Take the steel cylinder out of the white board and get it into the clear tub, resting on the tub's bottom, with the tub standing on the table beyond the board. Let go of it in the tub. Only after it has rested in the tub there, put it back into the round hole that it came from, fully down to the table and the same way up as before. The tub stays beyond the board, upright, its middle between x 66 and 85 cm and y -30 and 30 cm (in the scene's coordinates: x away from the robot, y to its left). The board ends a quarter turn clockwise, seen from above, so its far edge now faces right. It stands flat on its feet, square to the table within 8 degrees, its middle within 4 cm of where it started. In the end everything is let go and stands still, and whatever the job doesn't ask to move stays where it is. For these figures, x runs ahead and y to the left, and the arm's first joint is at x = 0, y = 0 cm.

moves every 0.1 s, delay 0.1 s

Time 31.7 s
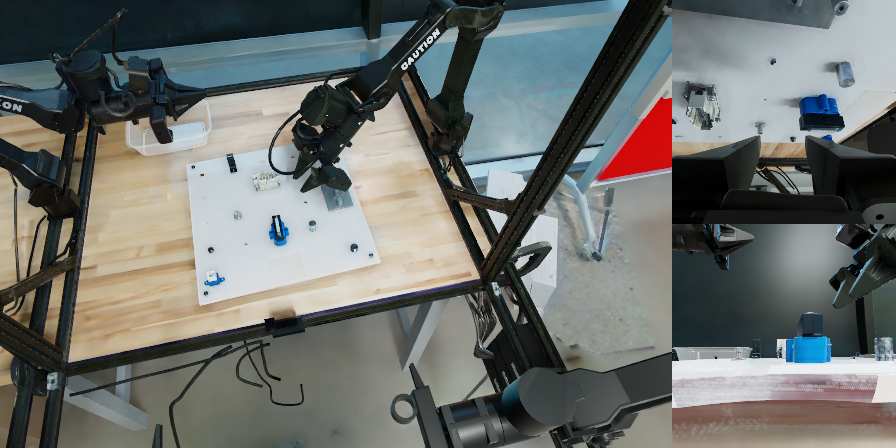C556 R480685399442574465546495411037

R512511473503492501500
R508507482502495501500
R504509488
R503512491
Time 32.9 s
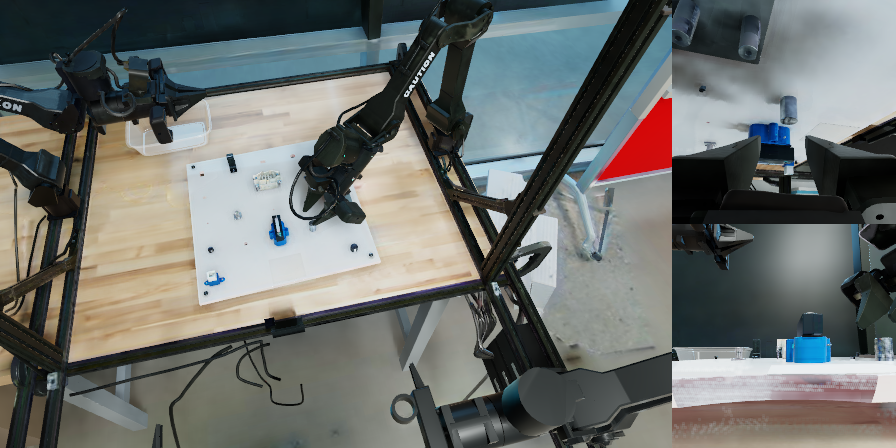C556 R485695385444574463554499416037

R501503497
R501502499
hold
hold
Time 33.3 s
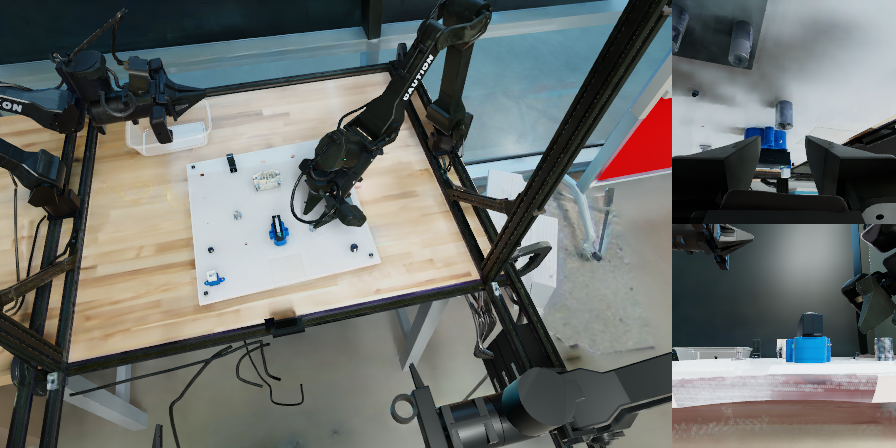C556 R485696384444574462555499416037

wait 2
R499502500
R499503500
R500505500
R500506501
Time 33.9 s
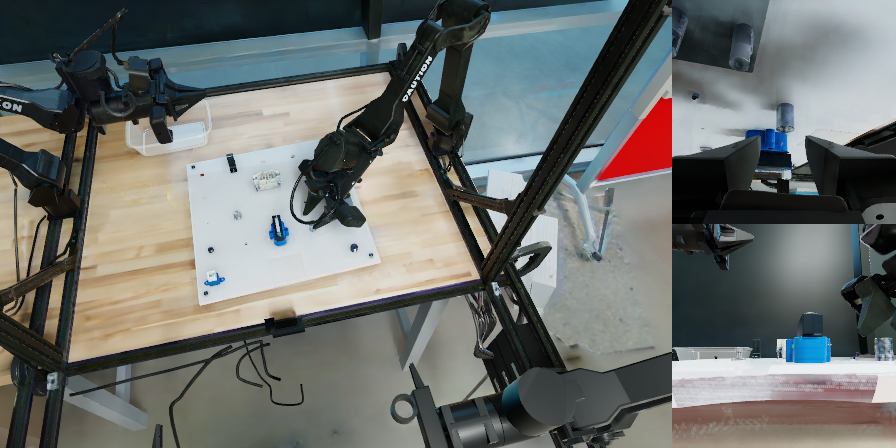C556 R485697385444574462555499416037

R501506500
R500506500
R500506500
R500506500
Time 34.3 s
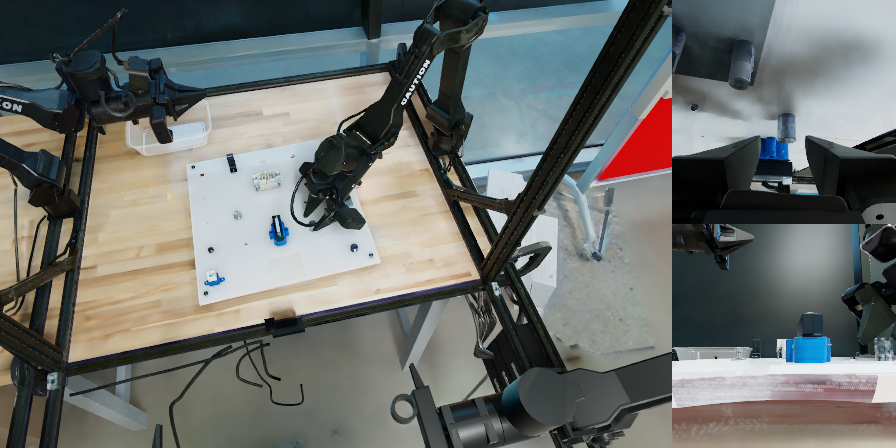C556 R485700385444574462555499416037

R501504500
R500503499
R500504499
R500506500
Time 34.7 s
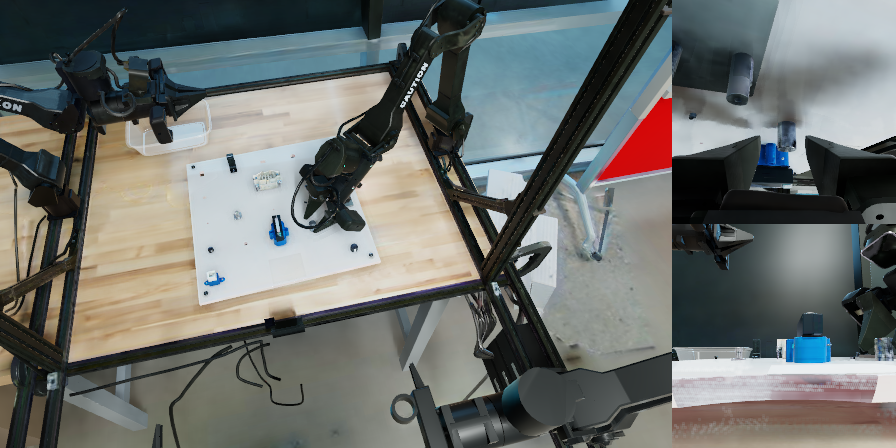C556 R485702385444574462555499416037

R500506500
R500506500
R500506499
R500506499
